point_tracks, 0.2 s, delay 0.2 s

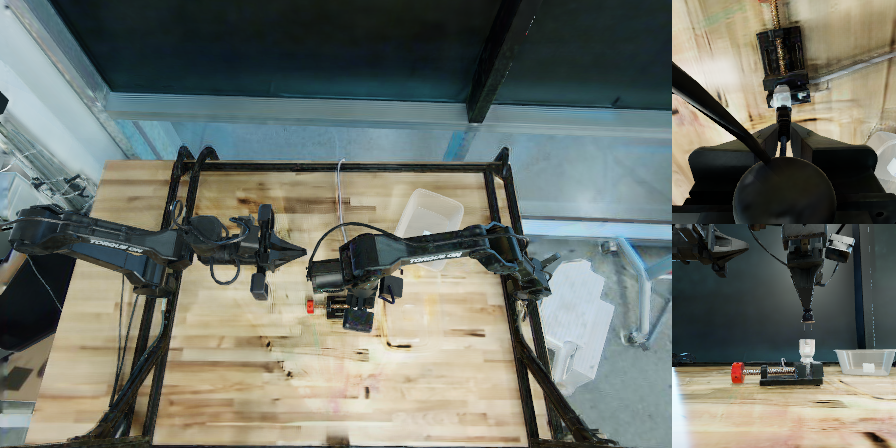R 54 159 921, 0 42 91, 15 -90 42, 10. Camera 1043, 0 -42 -91
0: (363.1, 278.7, 0.812)
1: (359.2, 301.5, 0.915)
2: (361.0, 288.3, 0.927)

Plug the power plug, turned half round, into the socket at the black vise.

0: (364.1, 279.8, 0.820)
1: (360.4, 300.2, 0.924)
2: (360.8, 291.5, 0.933)
